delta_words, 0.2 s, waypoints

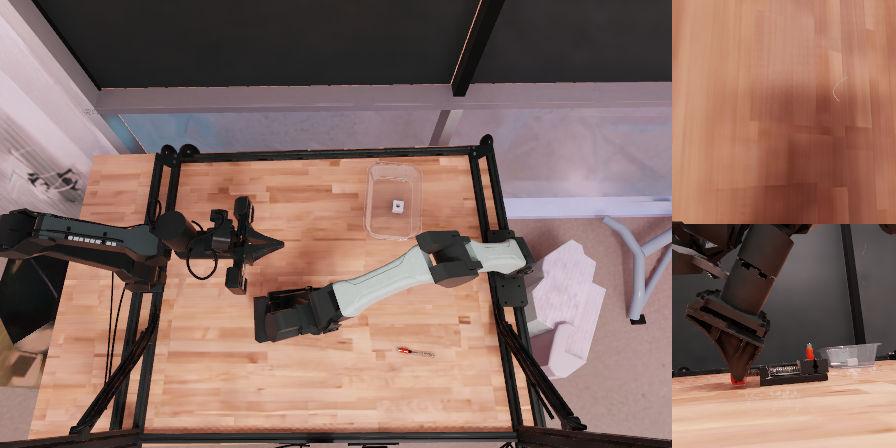R -98 1039 241, -54 76 37, -3 -45 89, 29. Camera 1065, 0 92 39, 100 0 0

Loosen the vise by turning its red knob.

R right 1 near 8 tipnear 16 ccw 2 tipright 1 close 12
